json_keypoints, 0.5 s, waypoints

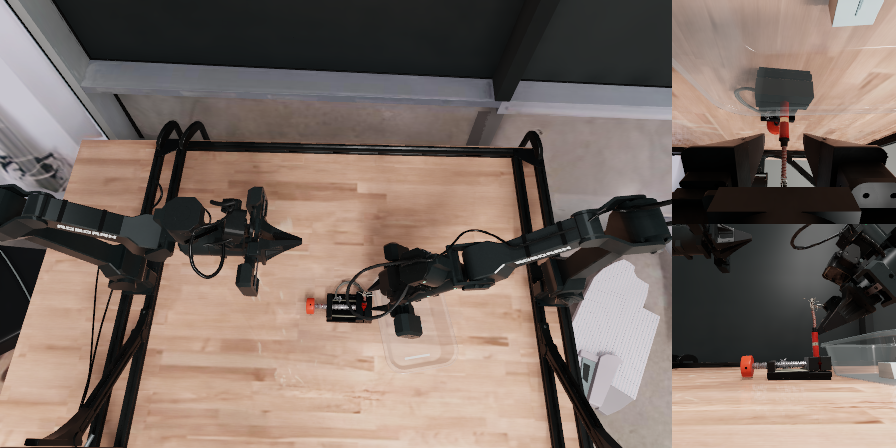R 393 46 86, 74 8 -67, -12 99 -1, 37. Camera 460 326 1039, 2 -43 -90, -100 -3 0
{"arm": {"points": [304.7, 36.1, 166.2, 396.3, 18.0, 85.7, 389.5, 74.6, 85.4]}}

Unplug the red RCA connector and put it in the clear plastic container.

{"arm": {"points": [325.5, 39.6, 148.5, 417.0, 21.9, 67.9, 410.6, 77.2, 67.7]}}
